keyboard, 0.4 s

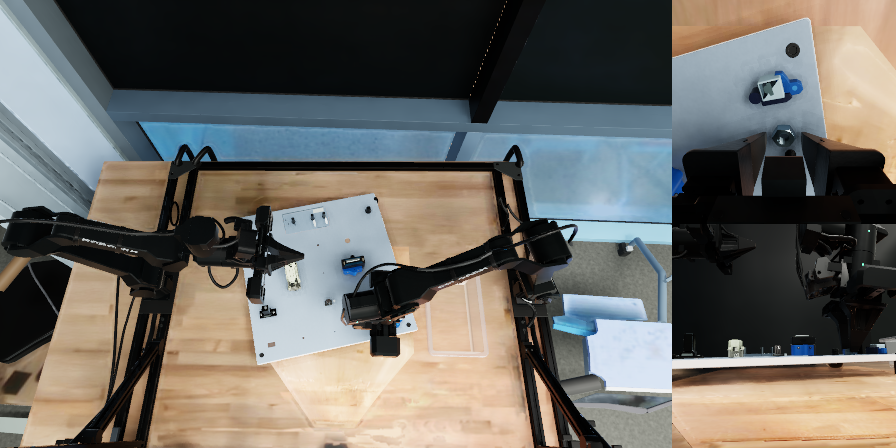R 87 1006 229, -14 99 0, -2 0 -100, 31. Camera 1053, -1 90 43, 100 1 0

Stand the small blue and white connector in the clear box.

> d16 r7 w1 q3 l1 z17
